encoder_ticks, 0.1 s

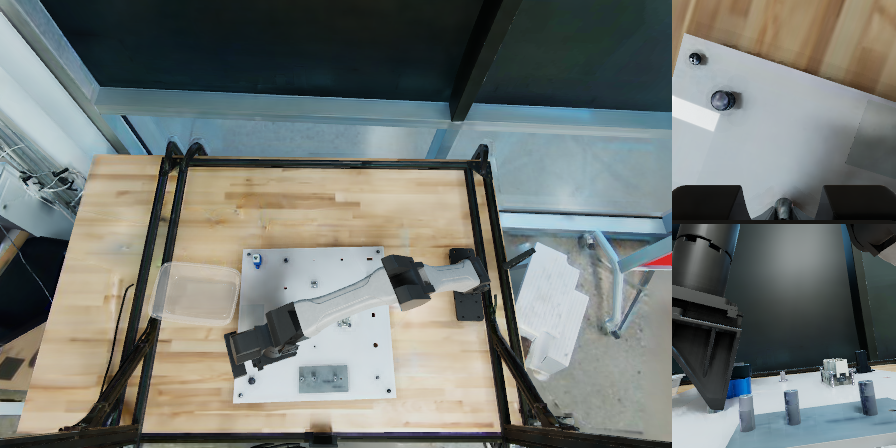R joints 20 142 129 -63 0 0, 472 168 44, 24 8 -97, 34 -94 0, 13. Camera 378 291 1063, -3 -40 -91, -100 0 3
2273,3663,3521,1337,2051,2049,13

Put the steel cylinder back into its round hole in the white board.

2272,3667,3545,1319,2051,2048,28
